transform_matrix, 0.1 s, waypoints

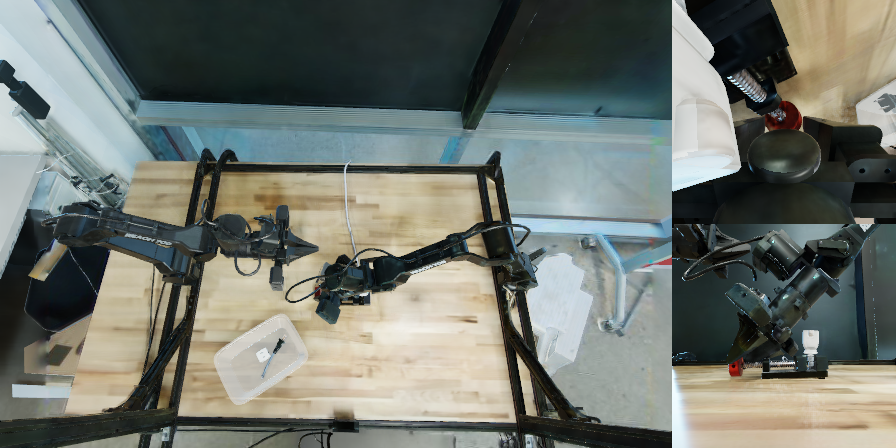R 534 50 28, 68 -1 -74, 30 91 27, 38. Camera 482 298 1030, 1 -42 -91, -100 -2 0
matrix: -0.672 0.302 0.676 0.534 0.404 0.915 -0.006 0.050 -0.620 0.269 -0.737 0.028; gripper: 0.038

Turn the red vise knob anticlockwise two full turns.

matrix: -0.725 0.124 0.677 0.533 0.156 0.988 -0.014 0.051 -0.671 0.096 -0.736 0.027; gripper: 0.045
